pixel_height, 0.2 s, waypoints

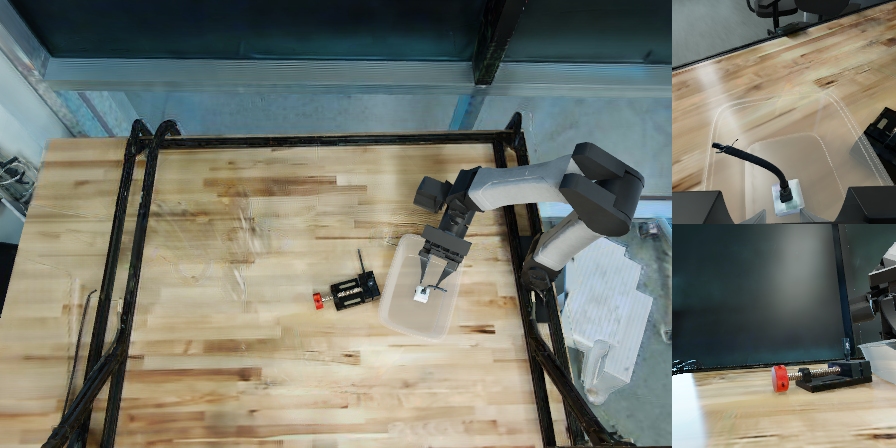R 200 1027 319, -37 51 -78, -89 5 46, 29. Camera 1065, 0 91 40, 100 0 0

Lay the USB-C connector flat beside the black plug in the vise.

R425279042502498504501
